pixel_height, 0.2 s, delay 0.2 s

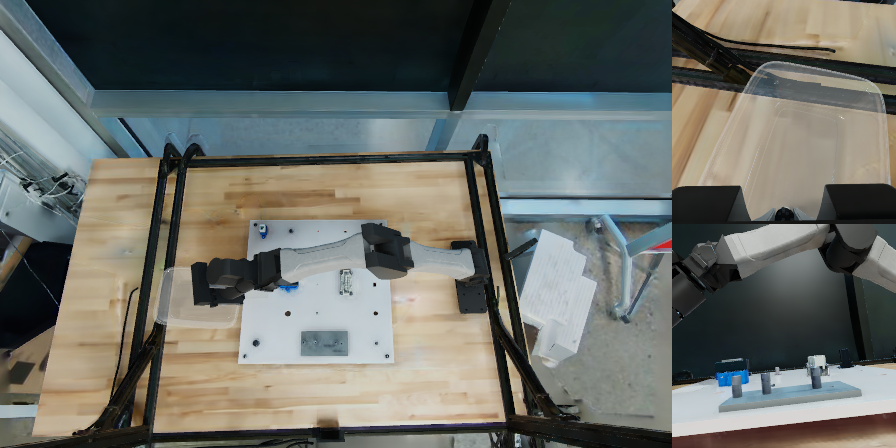R -290 1047 220, -74 65 -15, -21 0 98, 13. Camera 1094, 0 93 38, 100 0 0

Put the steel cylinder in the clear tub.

R221299048500500500513
